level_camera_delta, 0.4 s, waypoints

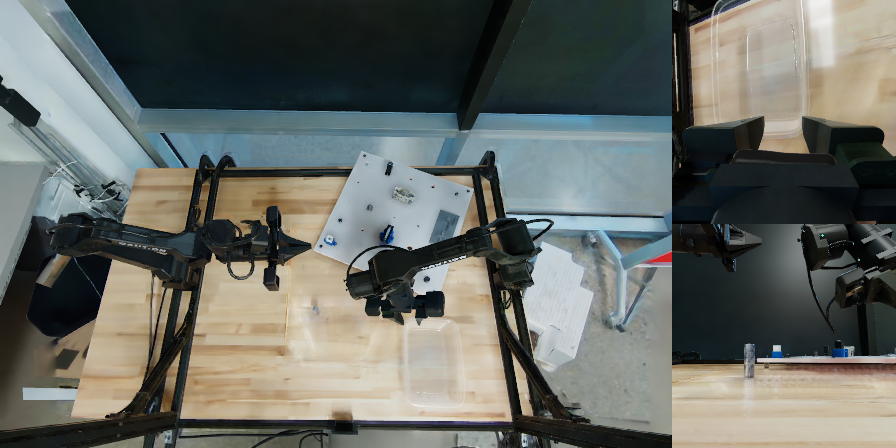R 166 945 154, 31 85 -43, -92 38 8, 37. Camera 1046, -2 91 41, 100 2 0

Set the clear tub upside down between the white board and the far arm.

R473512480492503499499
